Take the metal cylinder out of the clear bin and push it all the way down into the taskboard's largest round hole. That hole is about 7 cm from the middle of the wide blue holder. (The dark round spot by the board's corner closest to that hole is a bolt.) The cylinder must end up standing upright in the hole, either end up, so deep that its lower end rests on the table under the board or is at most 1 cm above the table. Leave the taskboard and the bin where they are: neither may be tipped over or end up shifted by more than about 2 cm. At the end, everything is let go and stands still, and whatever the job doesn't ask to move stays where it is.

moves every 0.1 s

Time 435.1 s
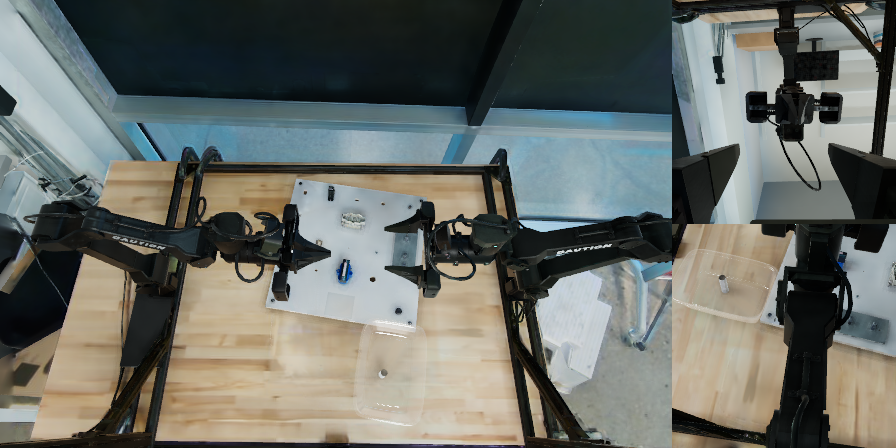C565 R526689327400506507493494400080

R502508491501498497493
R503516483501497495493
R506530468503493488489
R508540458506489482492
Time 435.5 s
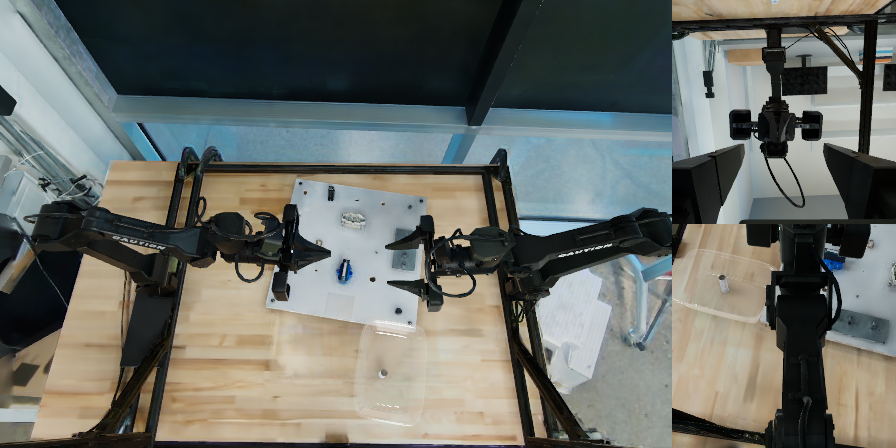C565 R528697317402517500500497400069

R509542455507487478488
R508541458507486478492
R508539460507486477488
R508538461507486477492
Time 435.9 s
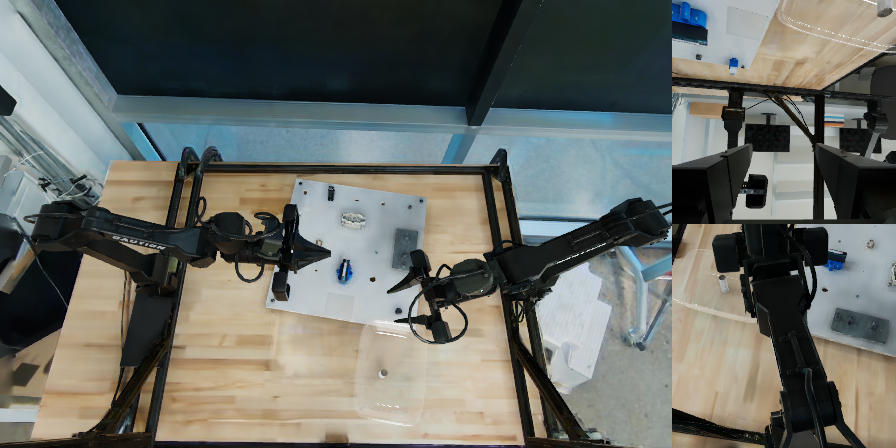C565 R531714300413548485519503402055

R507539461507485477488
R506540461507485477492
R505546461507486478491
R505550460507487479494
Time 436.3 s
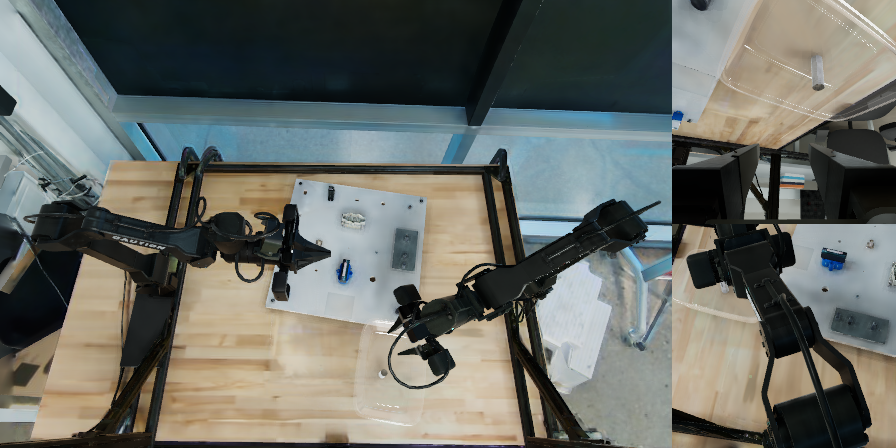C565 R533731285437574475539503408043

R501547469505491485500
R498542476503494490500
R496531487501497495500
R496520492
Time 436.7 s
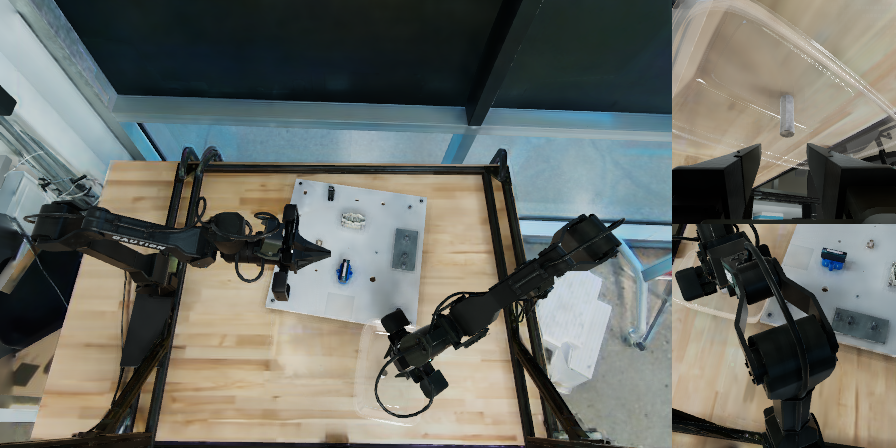C565 R533745276449582474547501412041

R498511498
R500504500
hold
hold
R497506498
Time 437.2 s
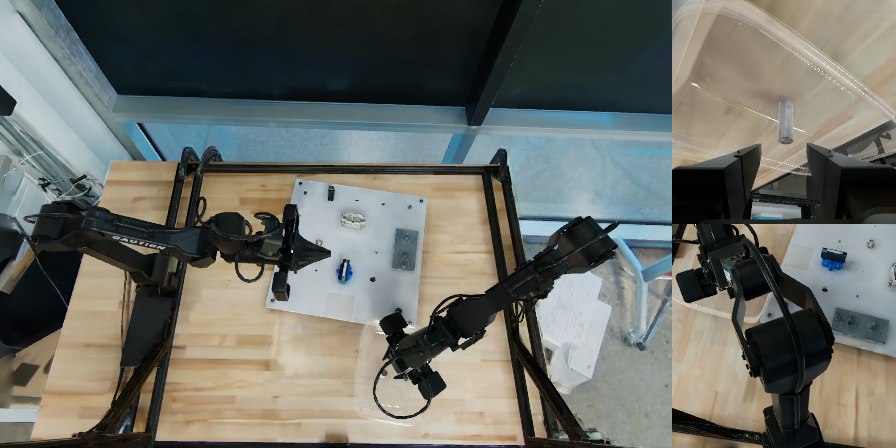C565 R532748276449582473547500412041

R494512497
R493516495
R492517494501500499500
R494514495
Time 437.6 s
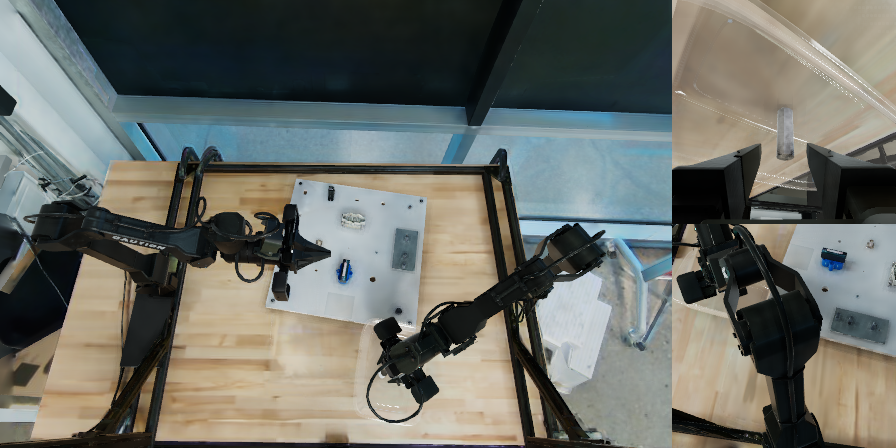C565 R529754274450582474547500412041

R496510496
R497504499500500500460
R499501500500500500460
R500500499500500501474
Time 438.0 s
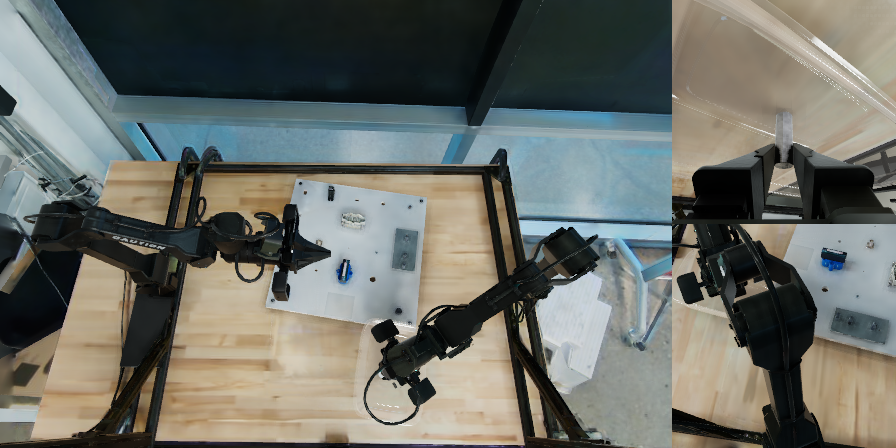C565 R528755273450582474547500412016

R500500500500500500486
R500501500500500500486
R500500500500500500486
hold
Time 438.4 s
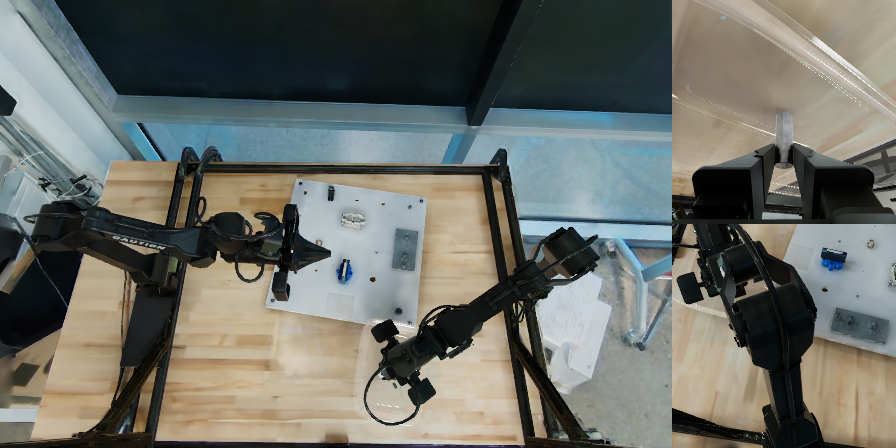C565 R528755273449582474547501411016

hold
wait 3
R500490500
R500480500
R500461503500503501490
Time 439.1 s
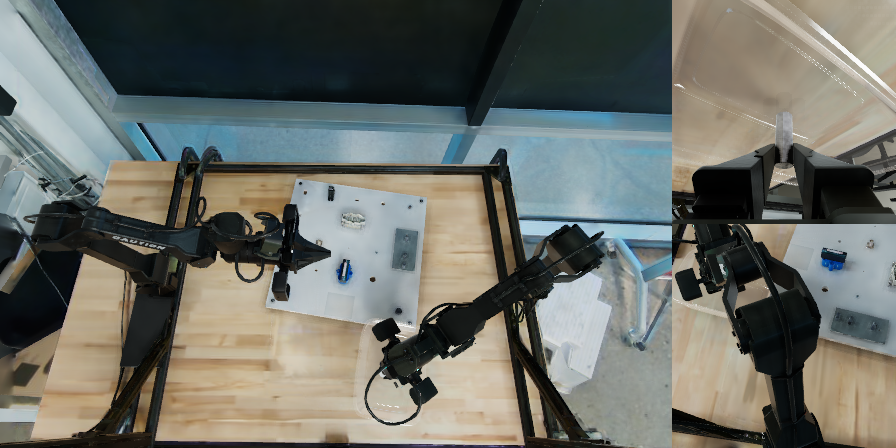C565 R529752273450583474547501411016

R499446506499506503490
R497452528499512505490
R497465549499517506490
R497483563498520507490
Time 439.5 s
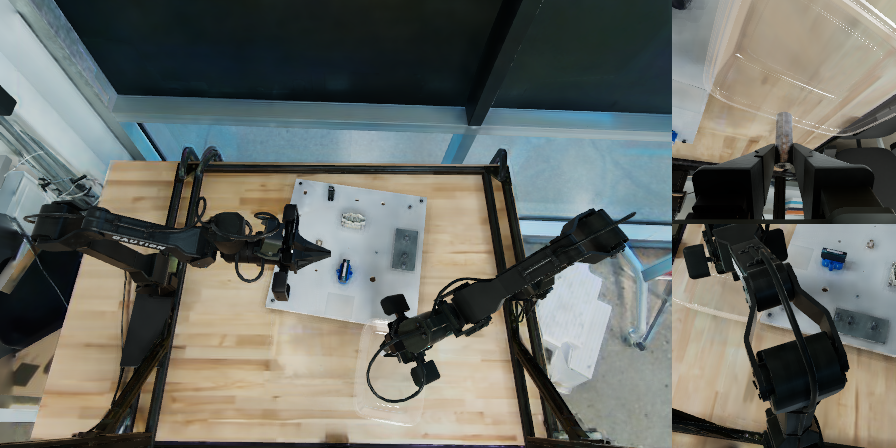C565 R528733287440578483529502404016

R496493567498521508490
R496499569498521508490
R496499568498521508490
R497504565499518507490
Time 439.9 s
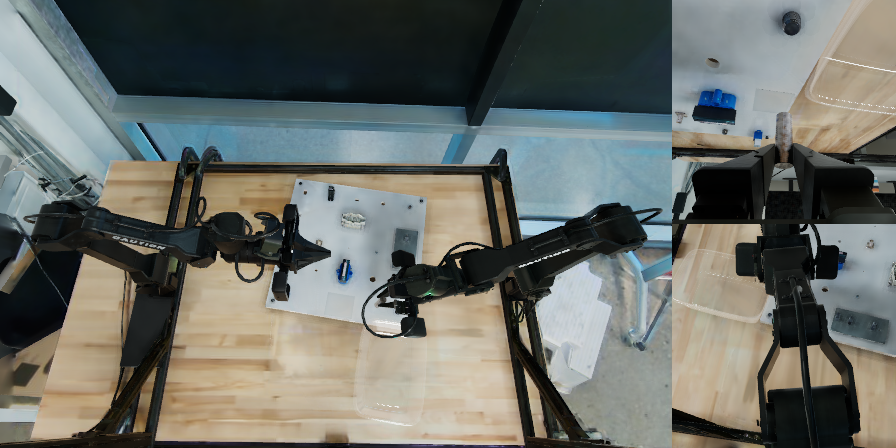C565 R527733311430572498504502400016

R497509561499515506490
R498517546499508504490
R498522533500503502490
R499521516
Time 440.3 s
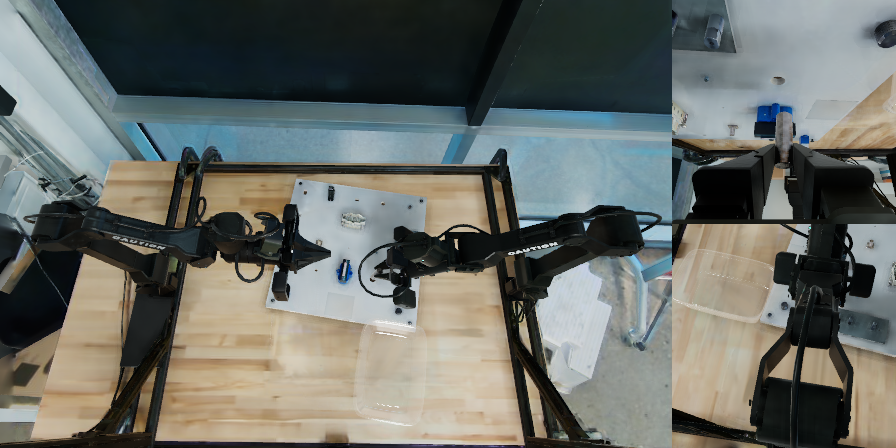C565 R527740331427568508490501400016

R499517507
R499509501
R499502501
hold
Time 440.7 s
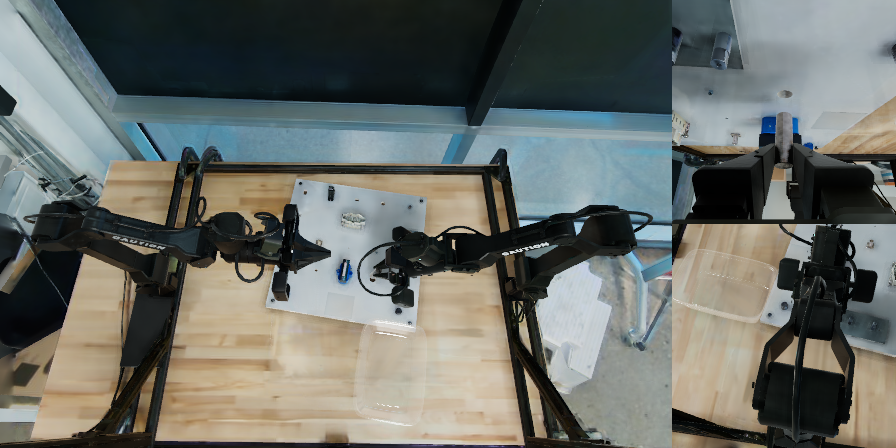C565 R527743332427568508490501401016

hold
R500504500499500500490
R499509500
R500512500
R500510500
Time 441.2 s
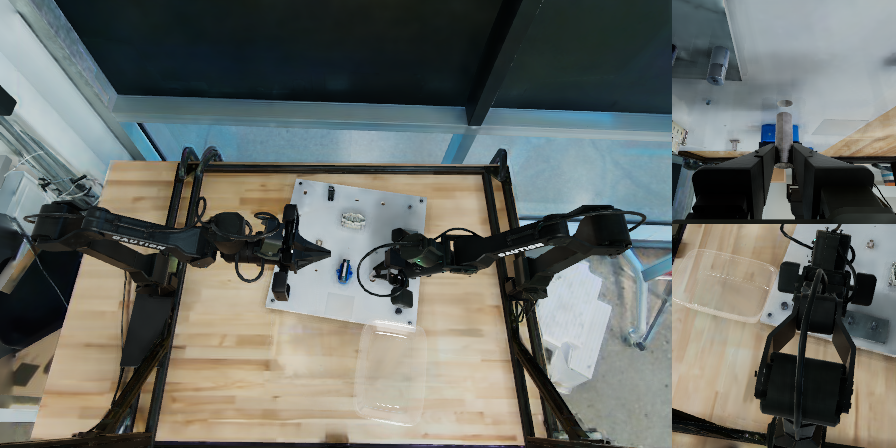C565 R527746332427568508490500401016

R500508500
R500507500
R501505500
R502504500
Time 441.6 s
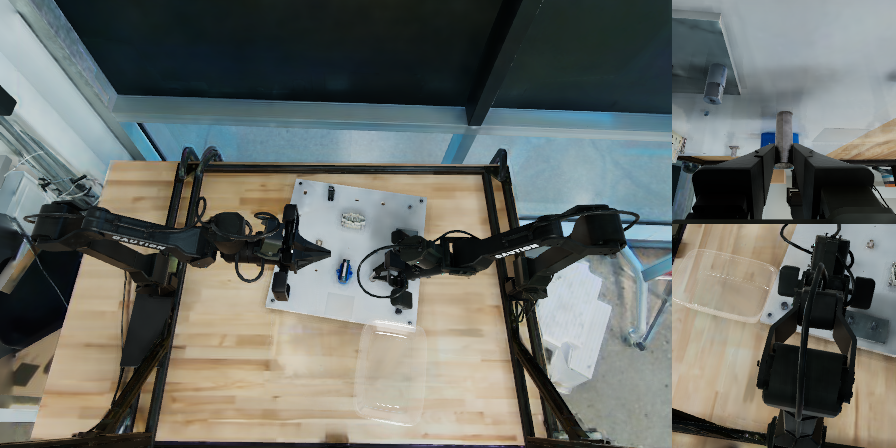C565 R527749332427568508490500401016

R503503499499500499490
R504503499
R501502500499500495490
R500502500499500491490
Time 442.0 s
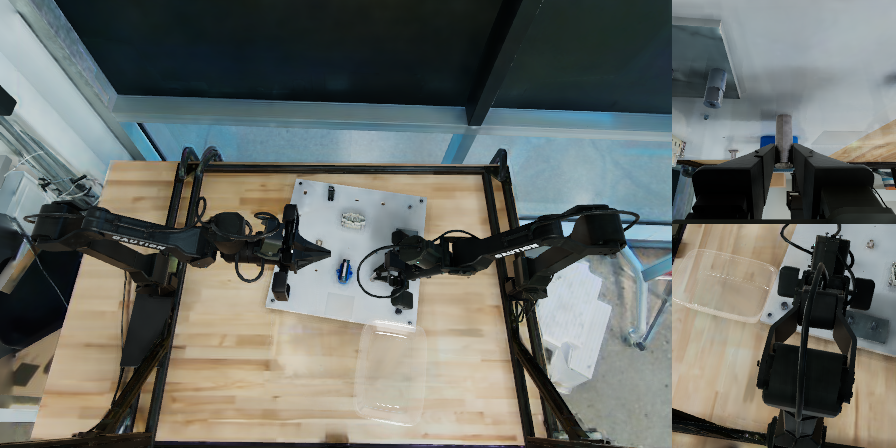C565 R527749332429571507490499401016

R497502500499500489490
R497503500499500488490
R497503500499500489490
R496503500499500492490
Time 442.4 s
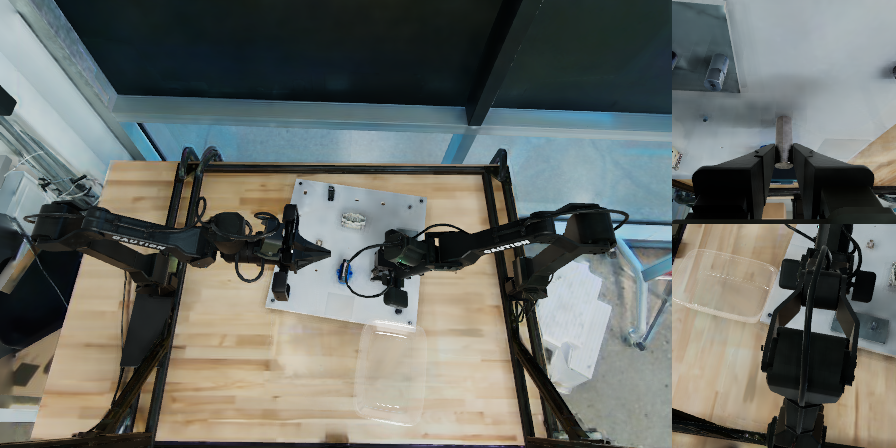C565 R526750332441581506490499401016

R497503500500500495490
hold
hold
hold
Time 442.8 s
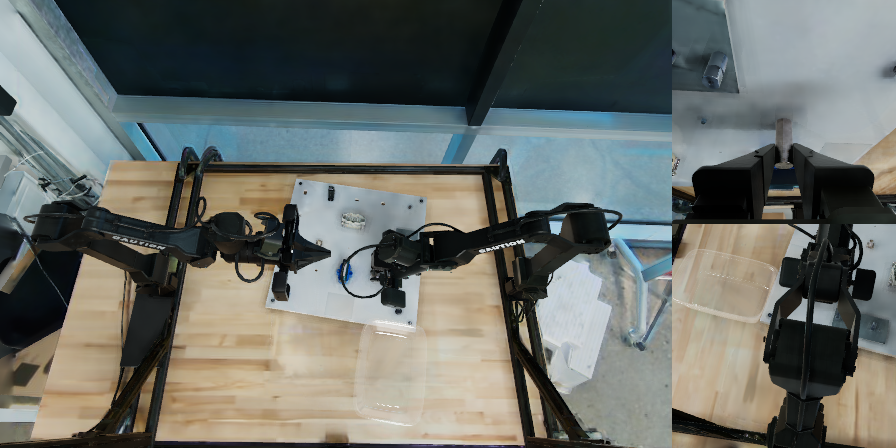C565 R526751332444582505490500401016

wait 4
R500503500
R499505500
R499507500
R499506500
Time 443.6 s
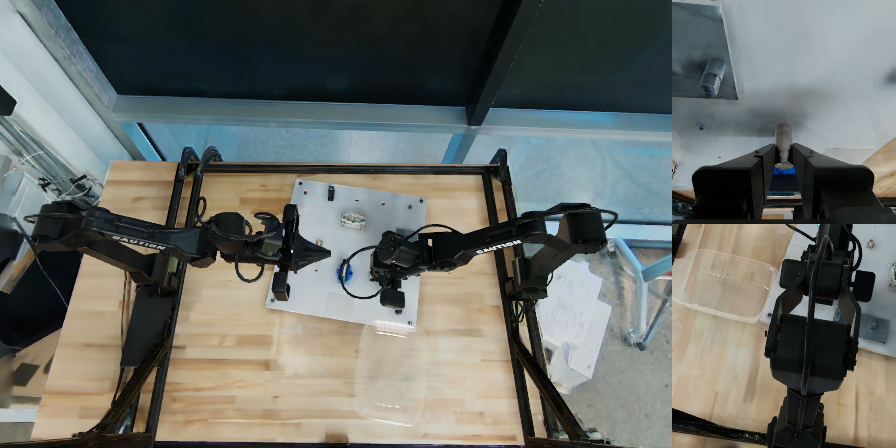C565 R525753332444583505490500401016

R500505500
R500505501
R500506500
R500504500
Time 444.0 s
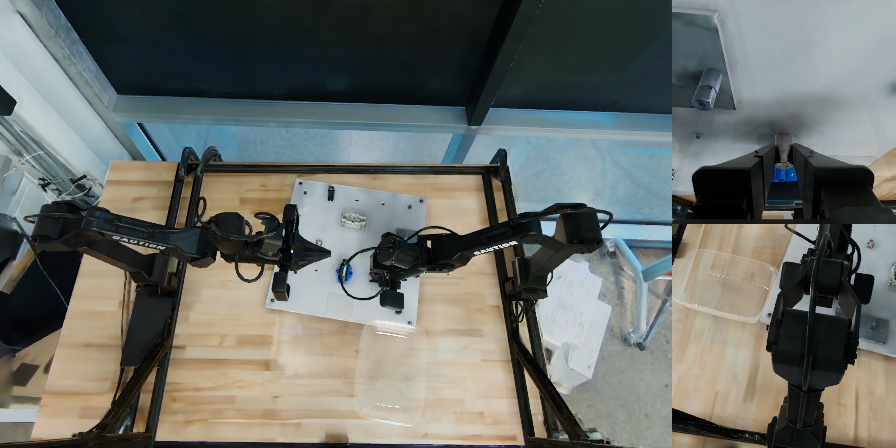C565 R525755332444583505490500401016

R500503500
hold
hold
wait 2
R500500501500500500525
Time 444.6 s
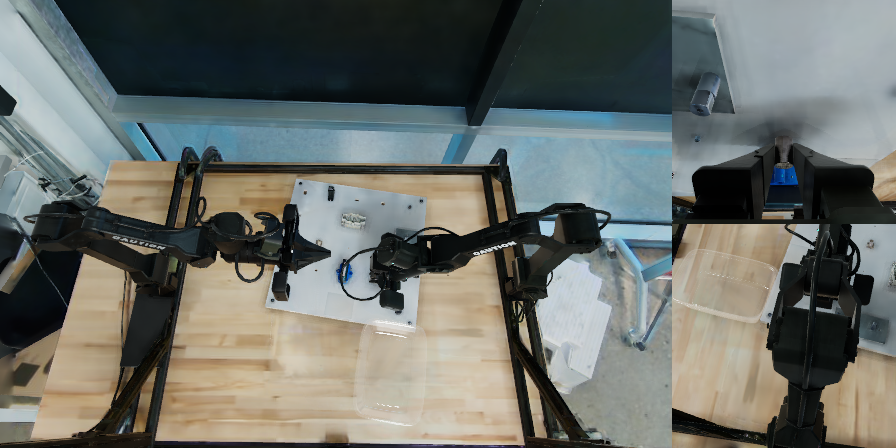C565 R525756332444583505490500401017

R500499500500500500525
R500500500500500500521
hold
hold
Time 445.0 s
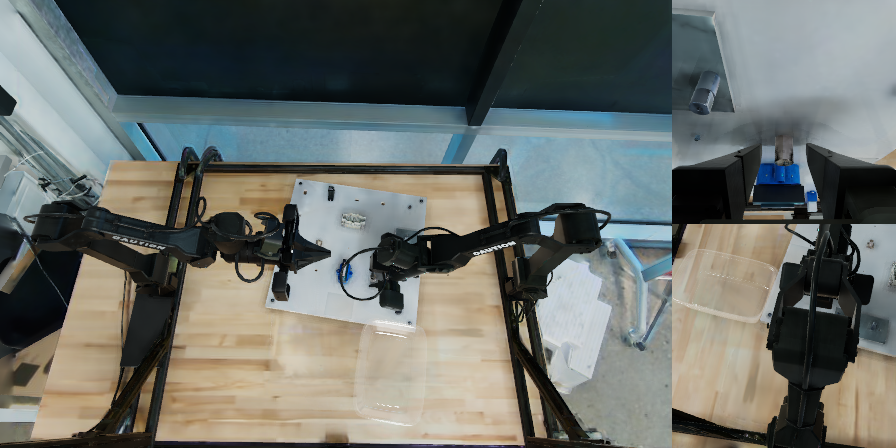C565 R525756332444582505490500401040

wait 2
R504494499
R508488500
R514477499
R517468500
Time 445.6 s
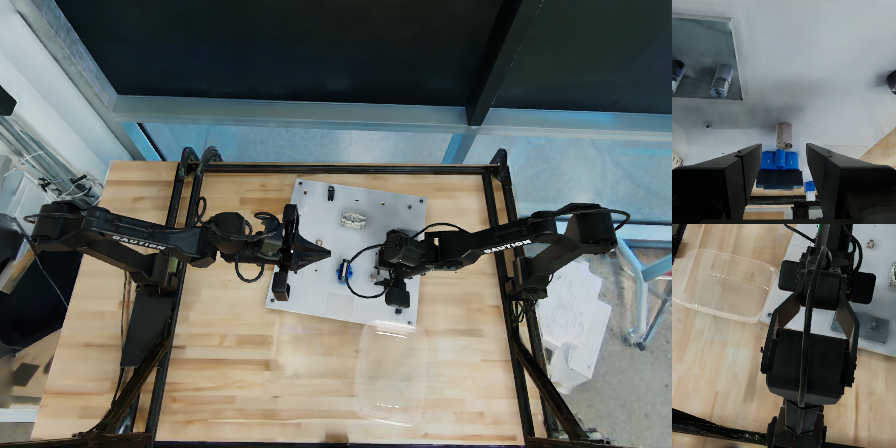C565 R529749332443582505490500401040

R516462499
R513459499
R508468499
R506479500
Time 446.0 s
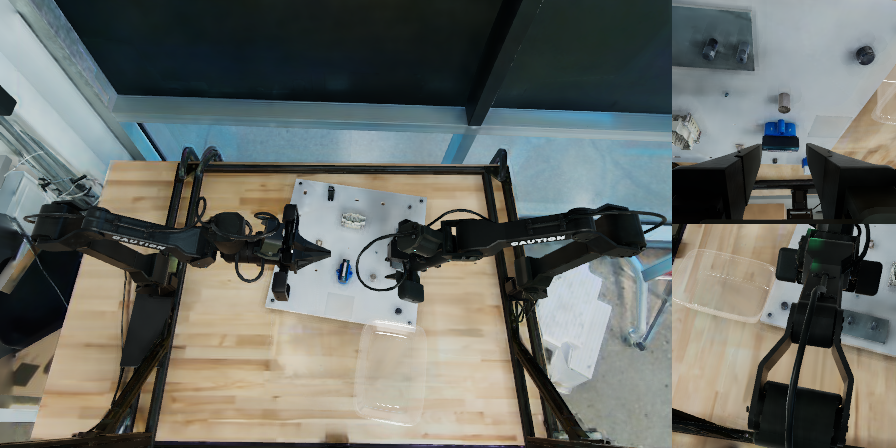C565 R533735331443582505490500401040

R502490500
R501496500
R500501500
hold
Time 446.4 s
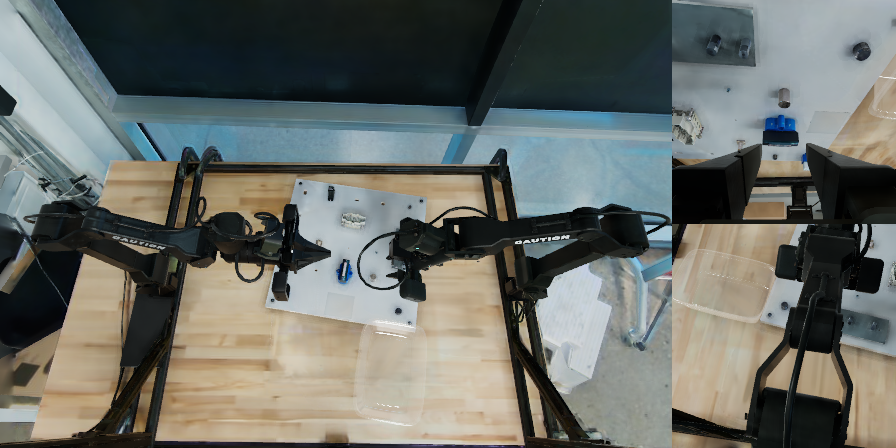C565 R534733331443582505490500401040

hold
hold
hold
hold
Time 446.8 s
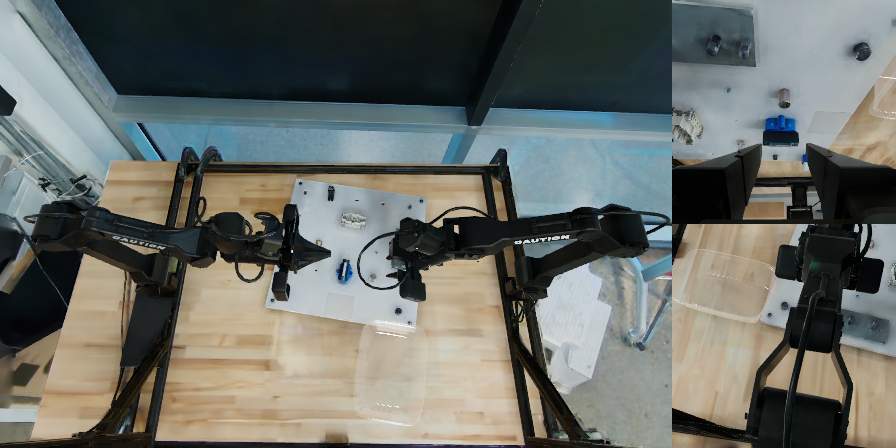C565 R534733331443582505490500401040

hold
hold
hold
hold
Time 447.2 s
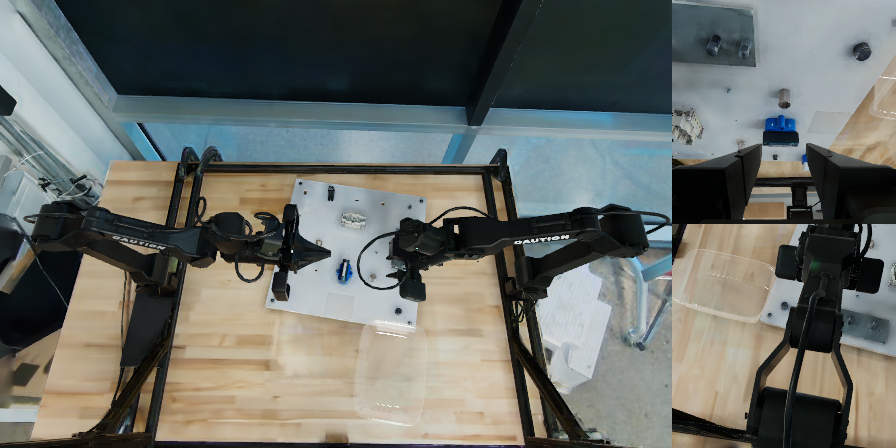C565 R534733331443582505490500401040

hold
hold
hold
hold
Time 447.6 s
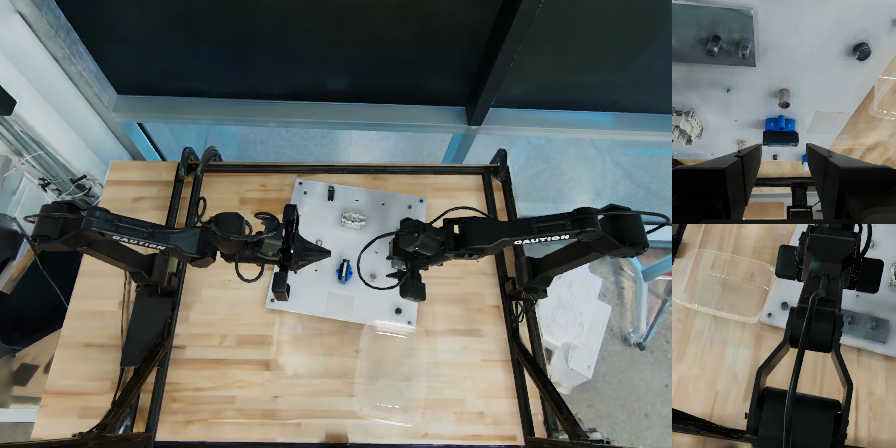C565 R534733331443582505490500401040

done
